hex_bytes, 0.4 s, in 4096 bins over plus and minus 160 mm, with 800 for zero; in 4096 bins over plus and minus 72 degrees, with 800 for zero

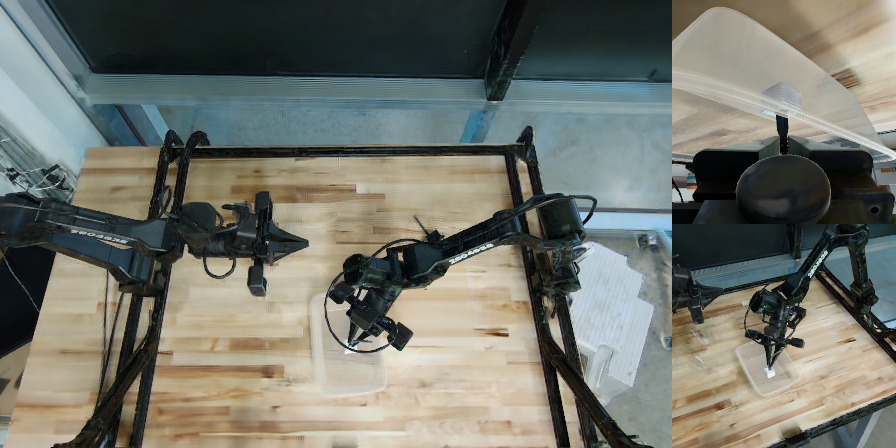R 22 975 188, -46 65 -60, 79 -1 -62, 8. Camera 1030, -1 90 43, 100 2 0

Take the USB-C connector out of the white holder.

6FF826724804809834FFF
